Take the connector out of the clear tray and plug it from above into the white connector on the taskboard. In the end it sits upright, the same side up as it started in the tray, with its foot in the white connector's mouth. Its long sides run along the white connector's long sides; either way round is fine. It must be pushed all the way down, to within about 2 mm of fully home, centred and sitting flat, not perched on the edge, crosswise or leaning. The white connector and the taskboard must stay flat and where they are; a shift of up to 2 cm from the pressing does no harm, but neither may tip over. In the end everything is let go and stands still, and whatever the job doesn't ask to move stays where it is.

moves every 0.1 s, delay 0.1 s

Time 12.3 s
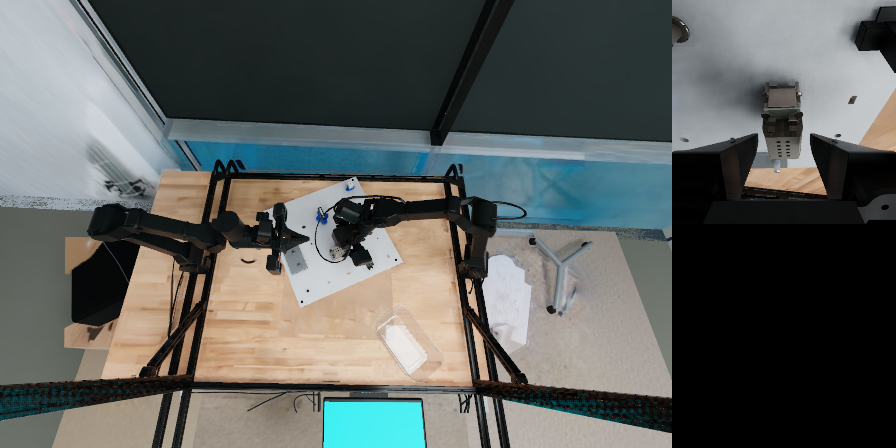C565 R509745338452586482535500406047

hold
hold
R503485502500500500533
R508471503500500500533
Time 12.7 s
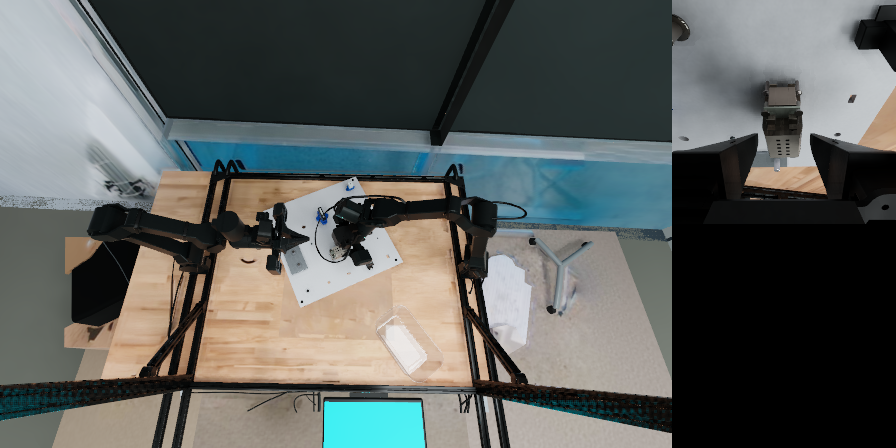C565 R509744338452586482535500407053

R517459509500500501520
R525455512
R527462513
R524471511
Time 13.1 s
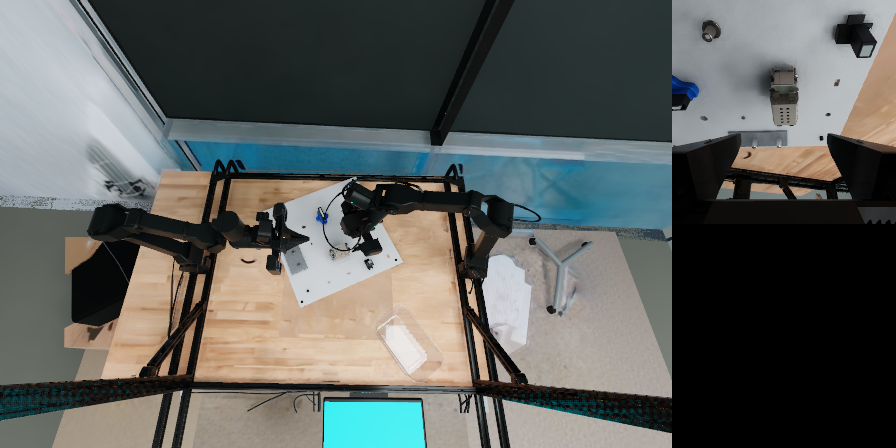C565 R517728341452586482535500406079

R513486505
R504495501
hold
hold
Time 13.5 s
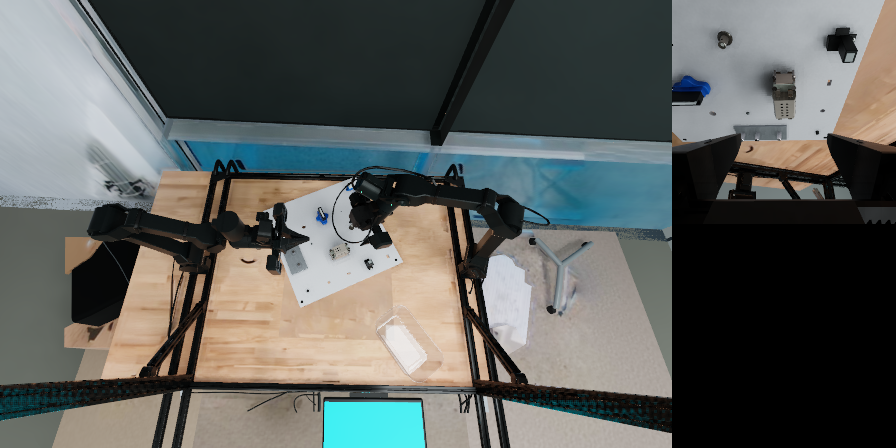C565 R521723343452586481536500407079

hold
hold
hold
hold
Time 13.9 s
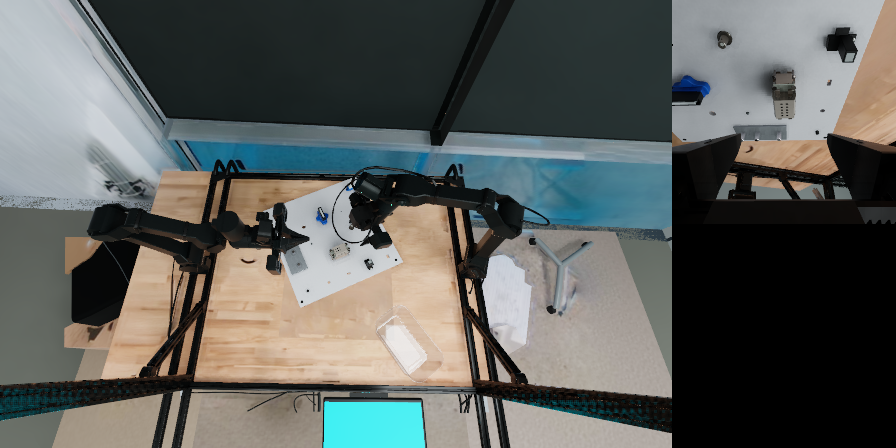C565 R521723343452586481536500407079

hold
hold
hold
hold
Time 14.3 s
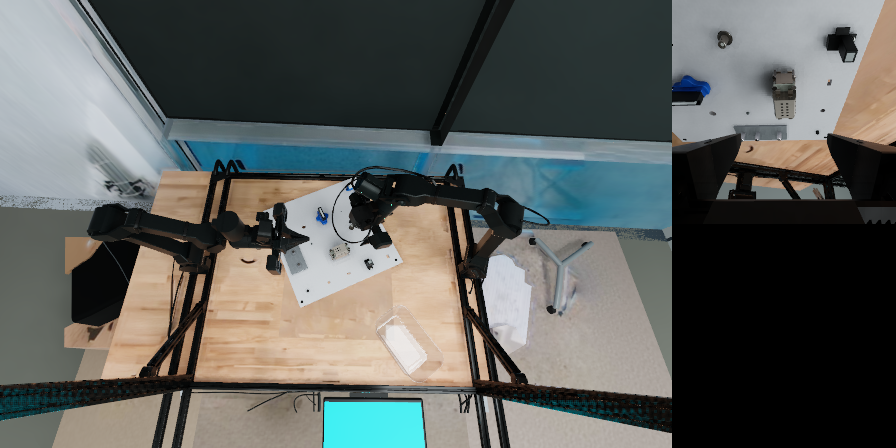C565 R521723343452586481536500407079

hold
hold
hold
hold
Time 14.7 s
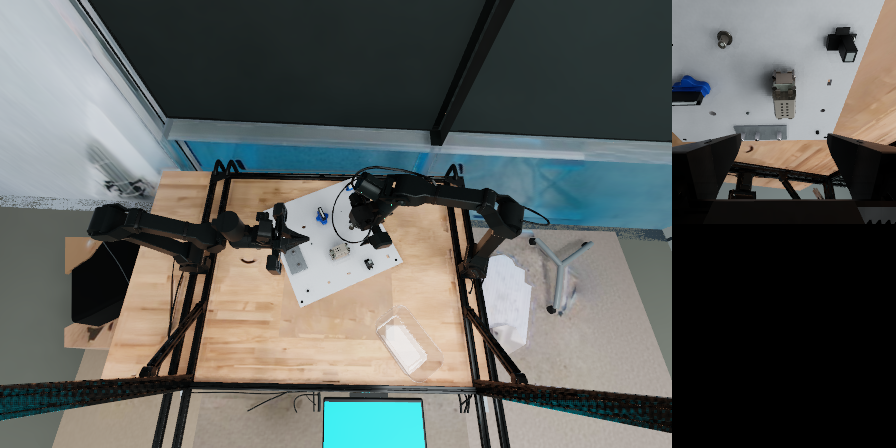C565 R521723343452586481536500407079

done
